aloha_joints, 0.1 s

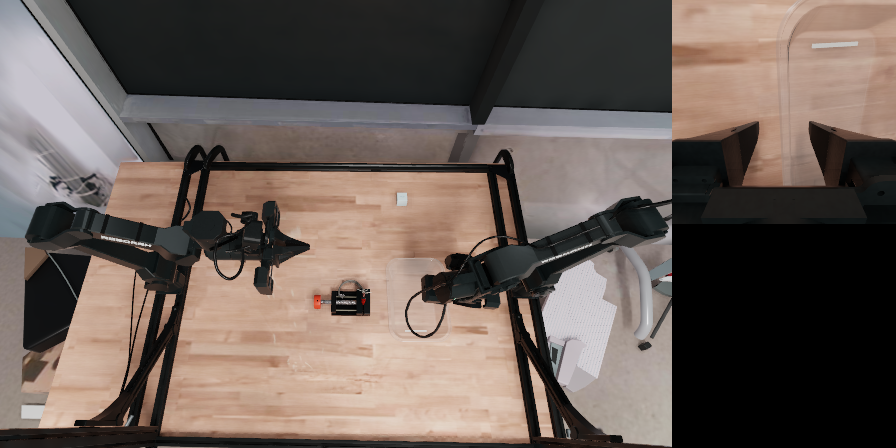R joints 16 68 33 -42 3 106, 207 49 53, 24 0 -97, 97 -1 24, 46. Camera 461 326 1042, 2 -44 -90, -100 -3 -1
[0.271, 1.190, 0.579, -0.727, 0.057, 1.846, 0.57]

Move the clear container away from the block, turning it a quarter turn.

[0.269, 1.202, 0.572, -0.708, 0.056, 1.845, 0.00]
